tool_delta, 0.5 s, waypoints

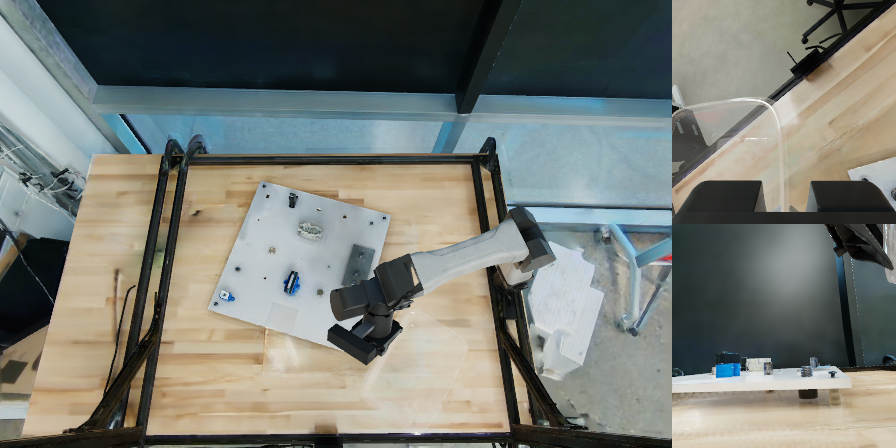R 107 928 107, -6 78 -62, -77 36 52, 5. Camera 1081, 1 92 39, 100 -1 0

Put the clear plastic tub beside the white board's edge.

R572604487458529562495
